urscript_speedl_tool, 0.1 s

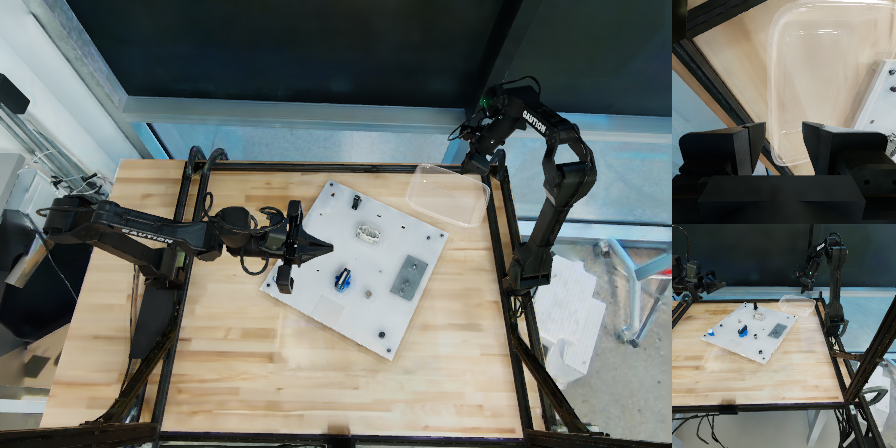R 365 923 617, -37 91 -17, -36 -31 -88, 35. Camera 1023, 0 90 43, 100 0 0

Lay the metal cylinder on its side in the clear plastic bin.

speedl(in_tool([-0.056, 0.266, 0.135, -0.02, -0.25, -0.35]), a=5)
rq_move(141)
